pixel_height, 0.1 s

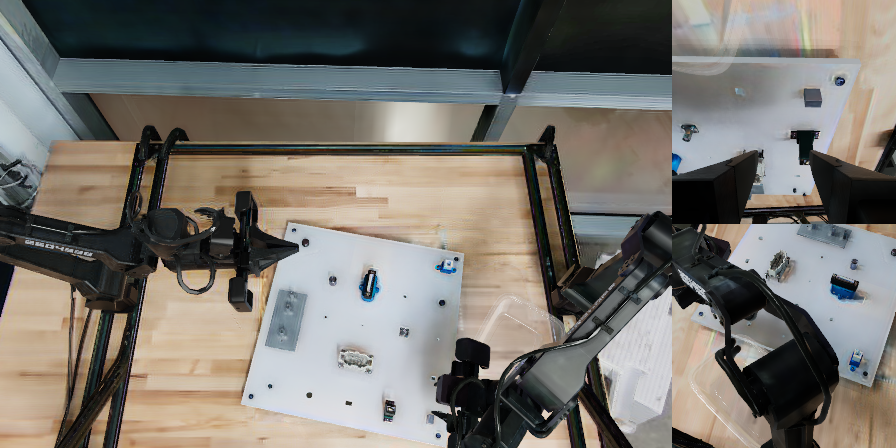R 177 915 96, -52 85 10, -18 0 -98, 41. Camera 1025, 0 91 42, 100 0 0

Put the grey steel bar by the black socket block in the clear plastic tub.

R442408097499501494499
